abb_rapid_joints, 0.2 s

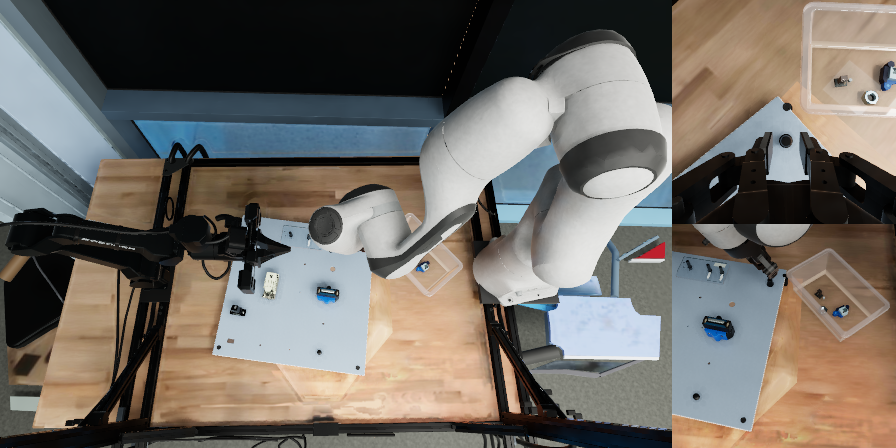R joints -18 8 15 -147 -26 136 111, 371 -64 96, -28 -26 -93, -67 74 0, 26. Camera 451 300 1072, -1 -39 -92, -100 0 1
MoveAbsJ [-18.1,7.6,14.7,-147.0,-25.8,135.5,110.9], vmax, fine, tool0;
g_MoveTo 25.7;

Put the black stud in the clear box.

MoveAbsJ [-18.0,10.8,14.0,-146.5,-28.1,137.8,112.9], vmax, fine, tool0;
g_MoveTo 26.1;
